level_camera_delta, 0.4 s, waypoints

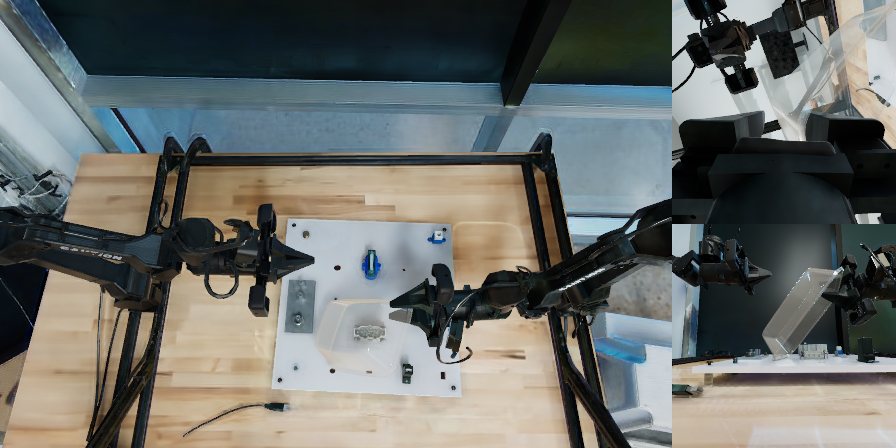R 93 843 222, -100 2 -6, 3 95 -32, 34. Camera 1044, -2 91 42, 100 2 0

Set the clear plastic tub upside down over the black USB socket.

R531520492507501486533
